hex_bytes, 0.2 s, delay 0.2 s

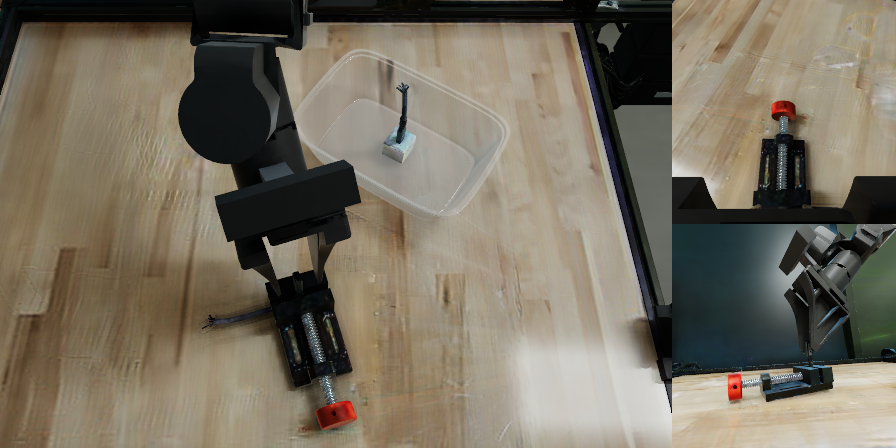R -35 514 208, 23 71 -67, -95 0 -32, 35. Camera 584, 0 89 45, 100 0 0

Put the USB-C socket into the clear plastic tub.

8108047FB7F08028068BF
